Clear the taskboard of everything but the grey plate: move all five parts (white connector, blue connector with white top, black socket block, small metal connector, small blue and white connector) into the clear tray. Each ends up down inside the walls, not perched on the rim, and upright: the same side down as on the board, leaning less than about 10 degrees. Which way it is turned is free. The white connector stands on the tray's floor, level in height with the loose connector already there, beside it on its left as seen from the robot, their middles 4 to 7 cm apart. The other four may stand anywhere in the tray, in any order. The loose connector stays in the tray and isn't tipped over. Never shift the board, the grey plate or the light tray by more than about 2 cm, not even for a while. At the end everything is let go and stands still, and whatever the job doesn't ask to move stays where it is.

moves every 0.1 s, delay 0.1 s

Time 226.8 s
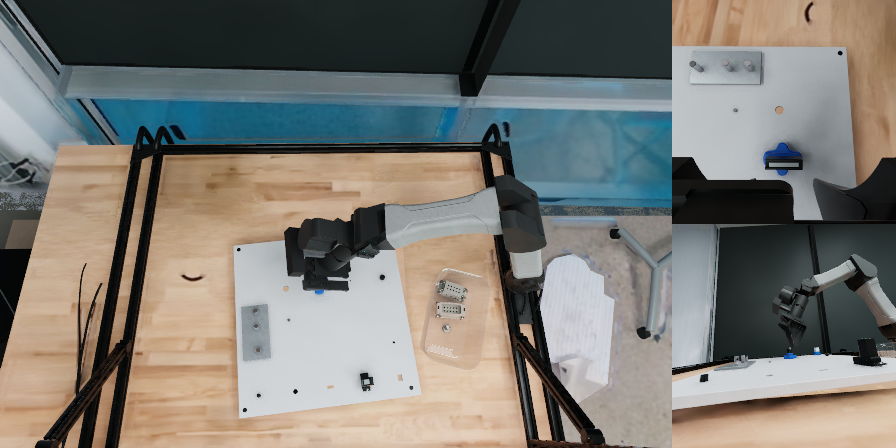C566 R494748326454589494488501599068

R487507497500500504500
R487507498500500504500
R488507498500500504500
R488507498500500504500
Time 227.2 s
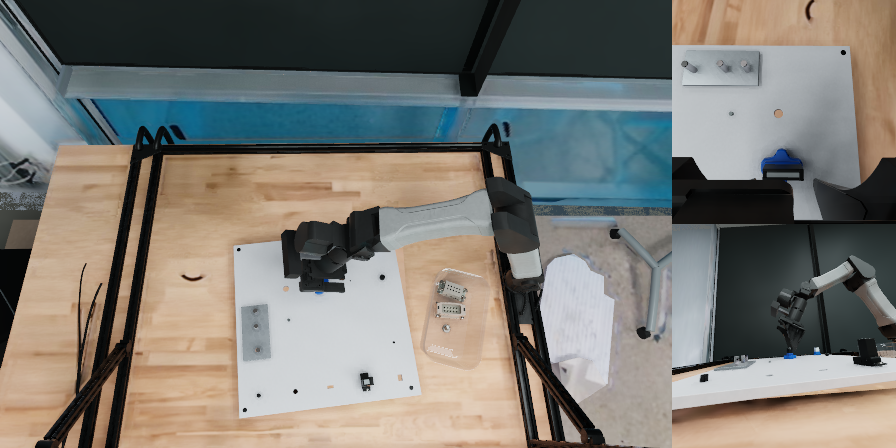C566 R492751326454589494488501599068

R489503498500500504500
R490503498500500504500
R491503498500500504500
R491502498500500504500
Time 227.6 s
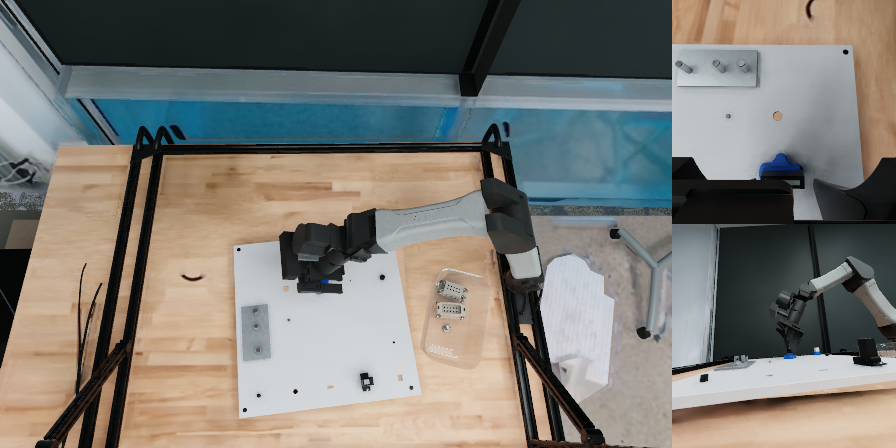C566 R491752326453588494488501599068

R492501498500500503500
R494501499
R494501498
R494499498500500503500
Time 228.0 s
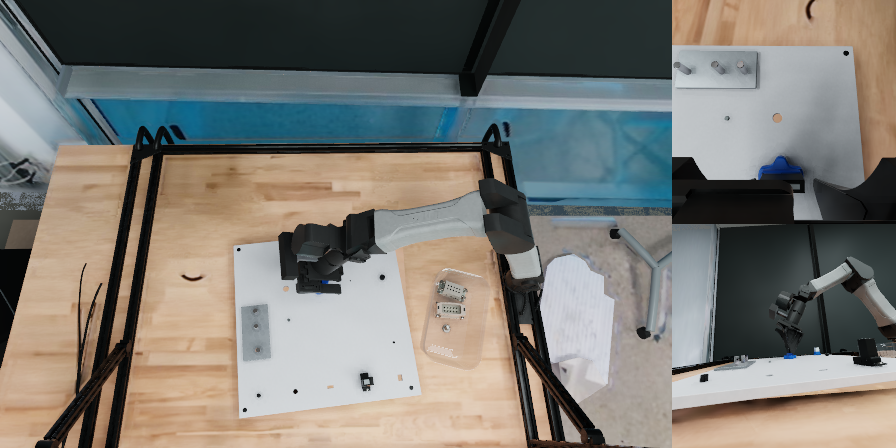C566 R491753326453588494488501599068

R494499498500500503500
R495499499500501503500
R496499499
hold
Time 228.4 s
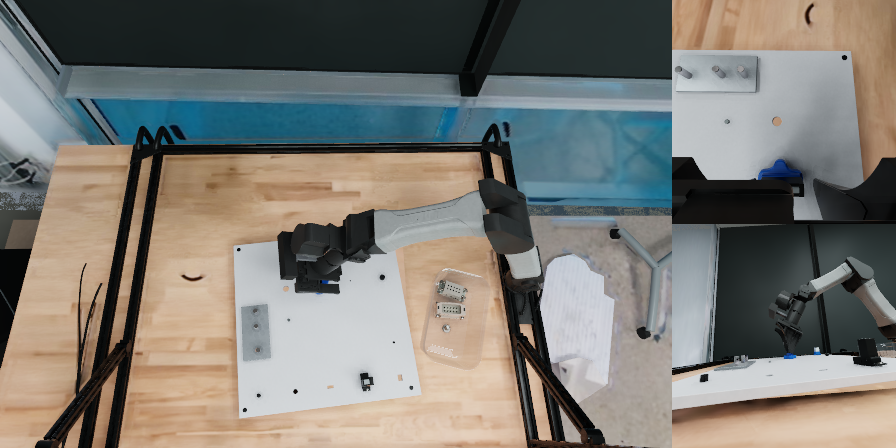C566 R489752326451587494488500599068

hold
R502502499
R502502499
R503502499
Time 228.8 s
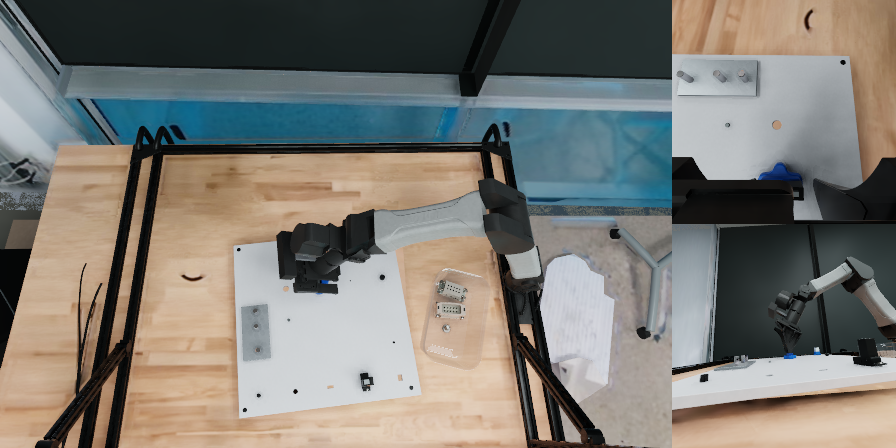C566 R488752326450586493488500599068

R503502500
R503502501
R503502501
R503502501
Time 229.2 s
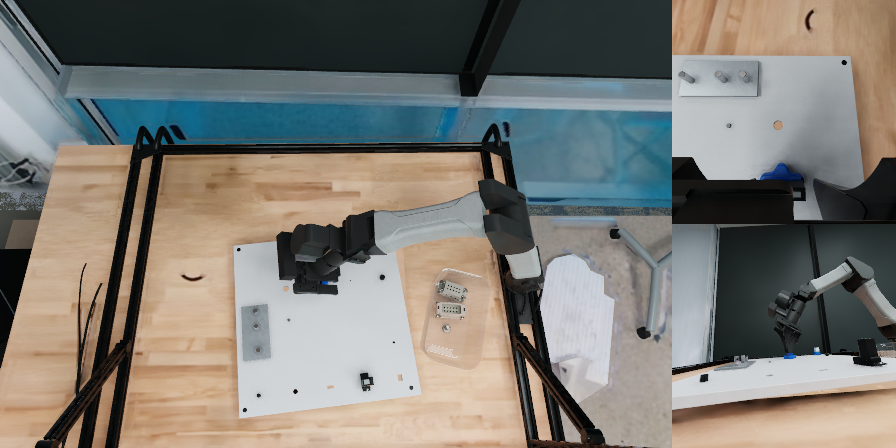C566 R488752325450586493488501599068

R503502501500500499469
R502501501500500499469
R501500501500500500482
R501500501500500500492
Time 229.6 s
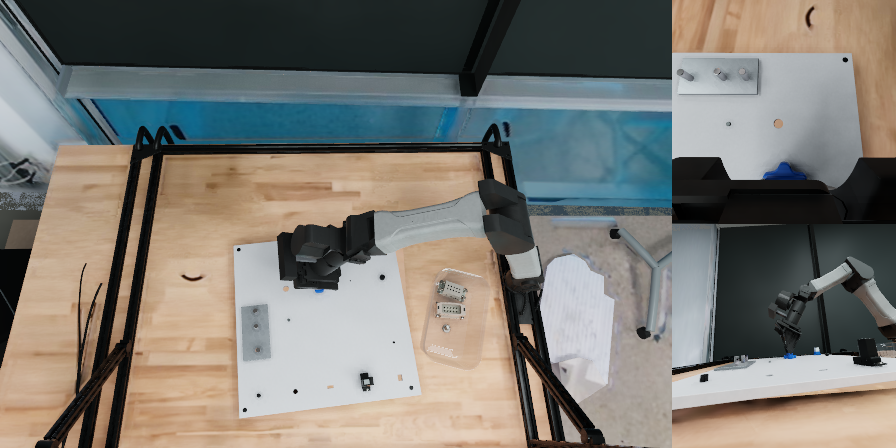C566 R489752325451587493488501599046

R501500501500500500492
R501500501500500500492
R502495500
R503490499
R511476496501501500490
R519462493
R530455488501503500490
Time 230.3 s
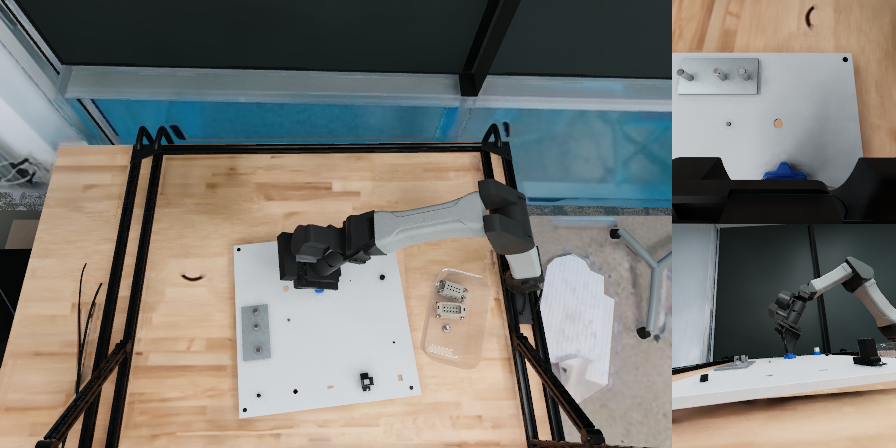C566 R490752325451587494488501599046

R538452484501504501490
R541458484501505501490
R546473485501506499490
R548485486501507498490
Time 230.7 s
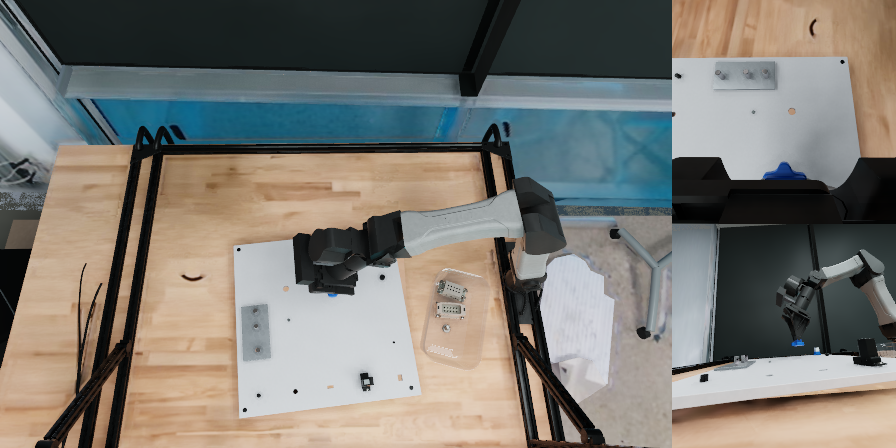C566 R499739318448585495490500600046

R550491486501508498490
R537490490501507499490
R534488490501507500490
R534487490501508501490
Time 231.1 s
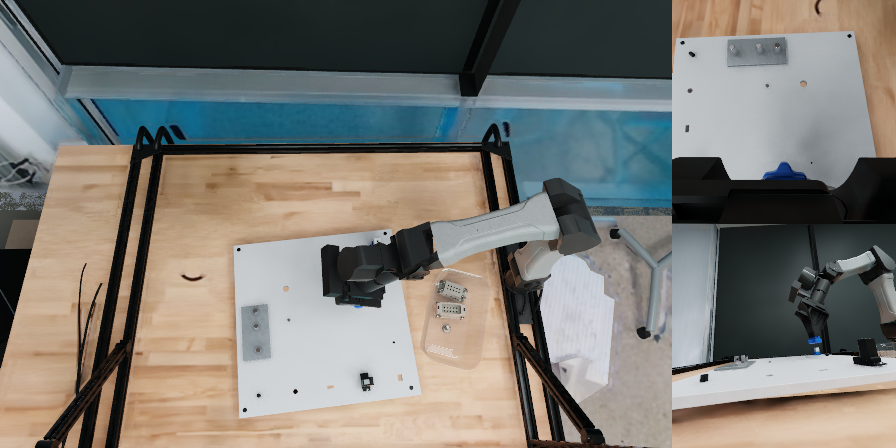C566 R512739313450587497495500600045

R543490487501508501490
R535489490501506501490
R535490490501507501490
R536491490501508501490
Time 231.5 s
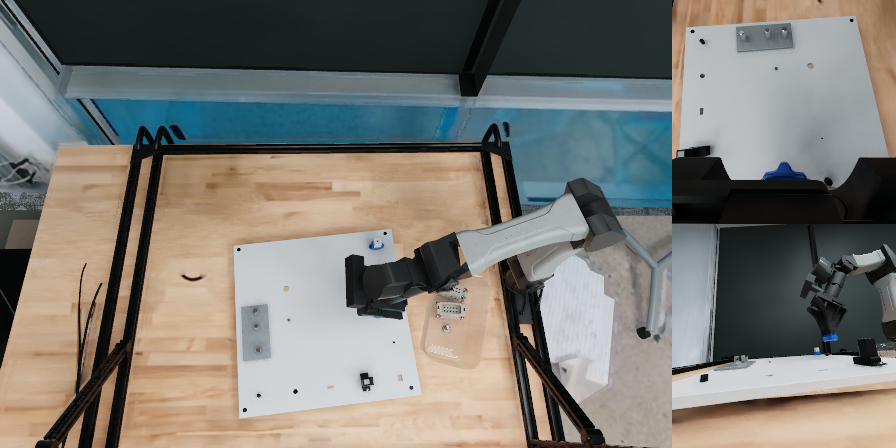C566 R522738308450586499499500600045

R544493488501508501490
R536492491501507501490
R535492493501508501490
R536493493501509501490
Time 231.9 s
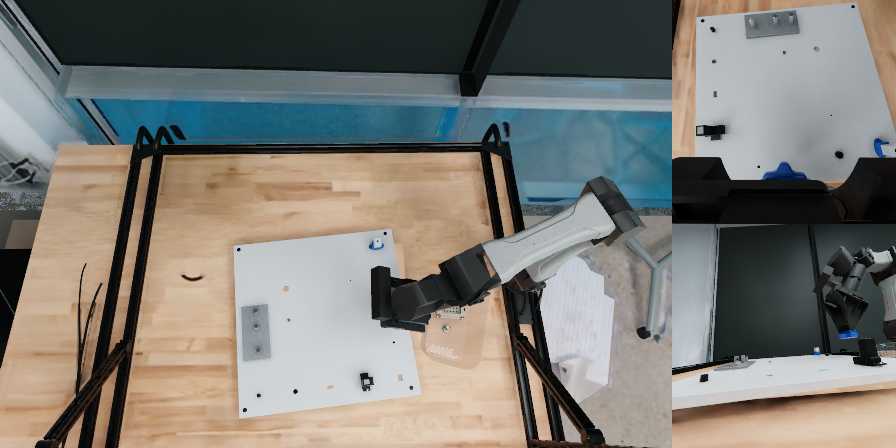C566 R533738302448586501503500600045

R544495491502509500490
R535495495502507500490
R534498496502508500490
R536502496501508500490
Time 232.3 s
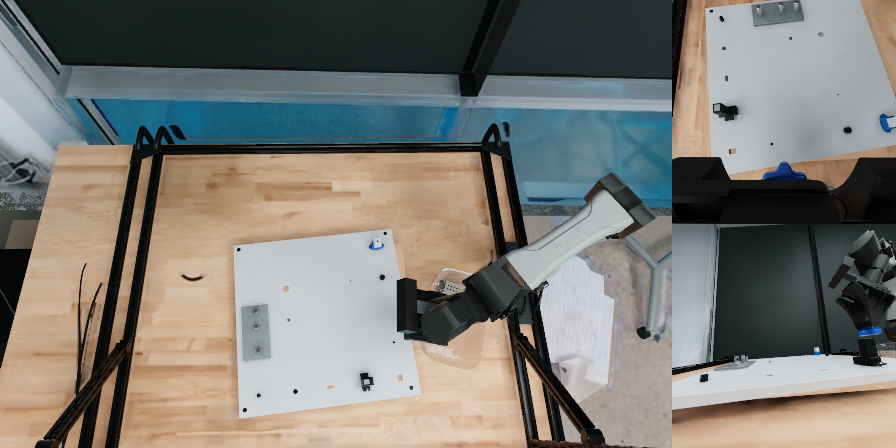C566 R543738296448585503506500600045

R534502497502507500490
R528509498501505500490
R519514502501506501490
R512524504501505501490
